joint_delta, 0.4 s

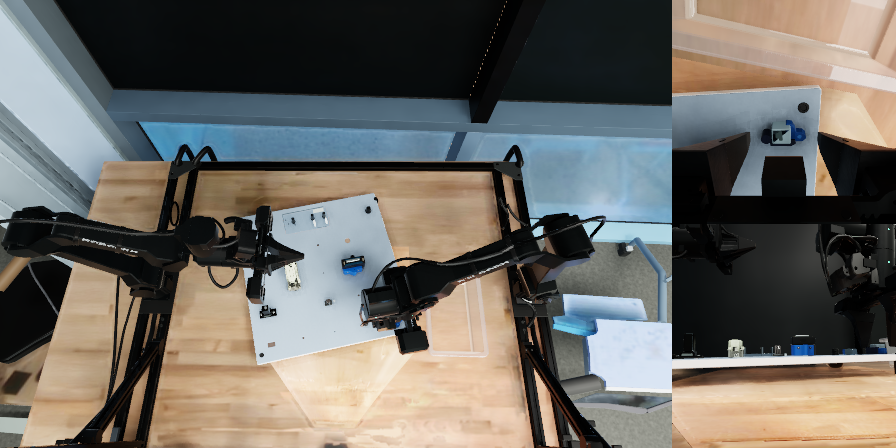R joints 13 102 67 -50 0 2, 319 73 54, 7 1 -100, -20 98 0, 62. Camera 449 311 1053, 2 -43 -90, -100 -2 -1

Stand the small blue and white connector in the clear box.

R499507493514500500458
